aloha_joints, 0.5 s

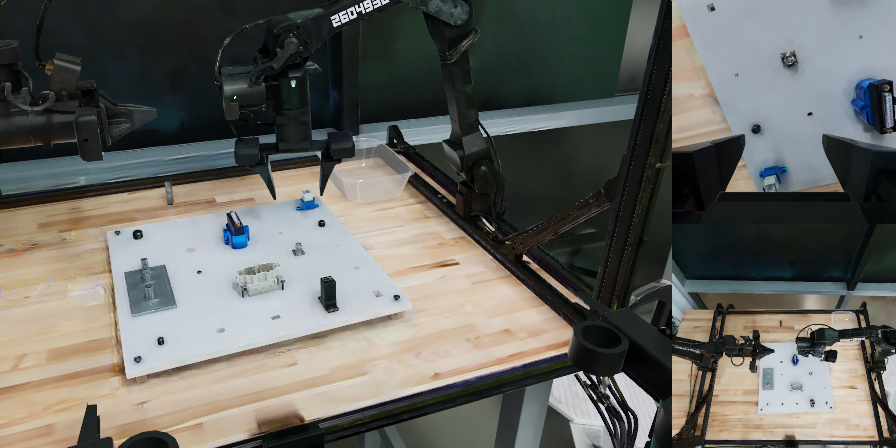R joints -4 104 84 -71 0 100, 329 -20 107, -4 1 -100, 97 -25 -4, 71. Camera 573 850 522, -30 -83 -47, -94 34 0
[-0.069, 1.823, 1.467, -1.243, -0.005, 1.750, 0.89]

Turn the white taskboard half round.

[0.222, 2.197, 1.981, -1.383, -0.016, 2.696, 0.91]
